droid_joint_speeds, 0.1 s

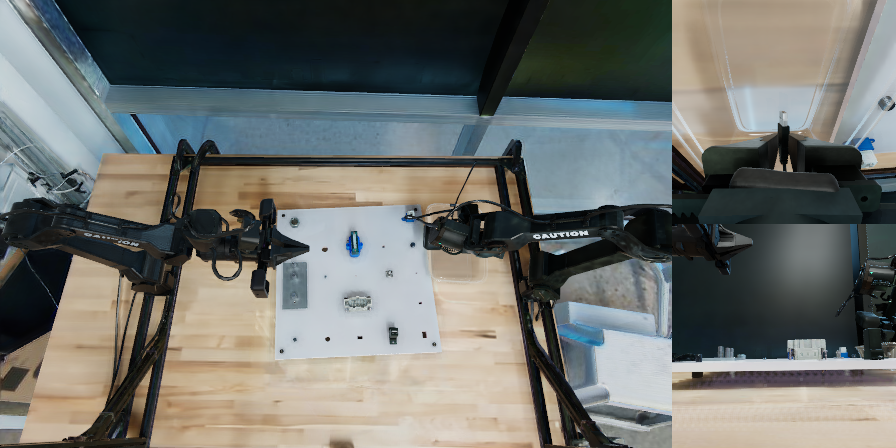R joints -14 70 32 -38 29 73, 187 -133 54, 7 -51 -86, 100 0 8, 10. Camera 474 299 1033, 1 -43 -90, -100 0 -1

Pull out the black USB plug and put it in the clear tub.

[0.00, 0.06, -0.08, 0.14, 0.00, 0.01, 1.00]
